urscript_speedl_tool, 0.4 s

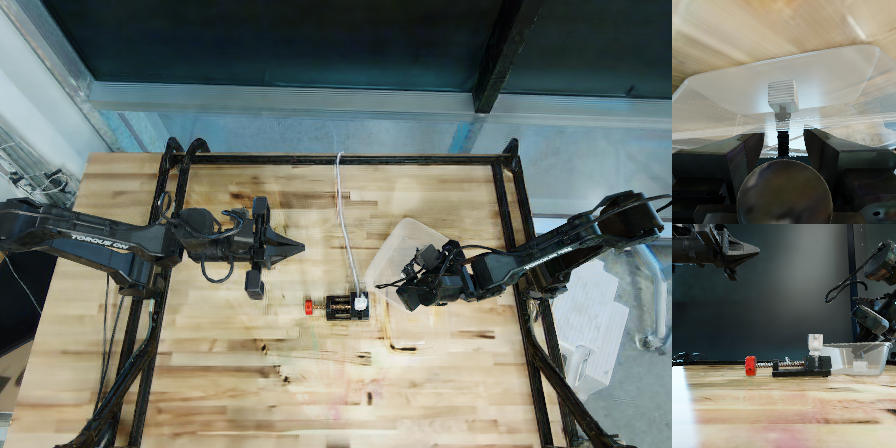R 189 973 349, -48 72 49, -73 -2 -68, 37. Camera 1023, 1 90 43, 100 -1 0

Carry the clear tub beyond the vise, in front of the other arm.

speedl(in_tool([-0.024, 0.039, -0.107, 0.12, 0.04, -0.26]), a=5)
rq_move(109)
